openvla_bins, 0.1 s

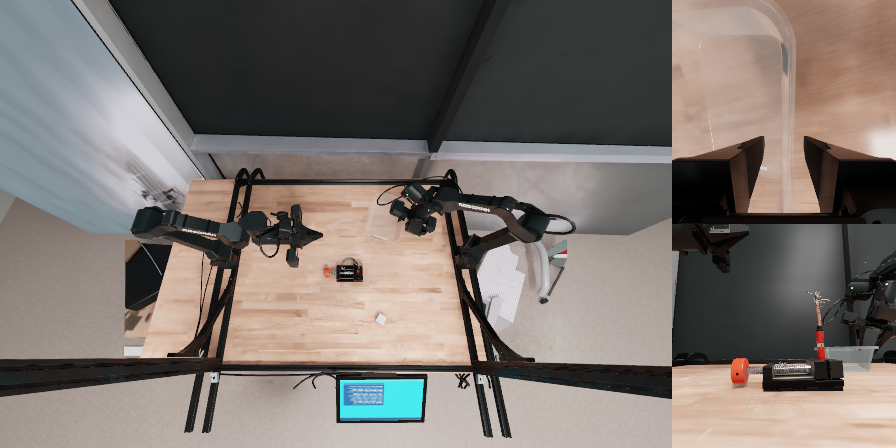R 270 -10 1100, -32 31 90, 89 41 17, 31. Camera 1043, -1 -43 -90

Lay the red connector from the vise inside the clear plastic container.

127 129 119 122 125 135 103
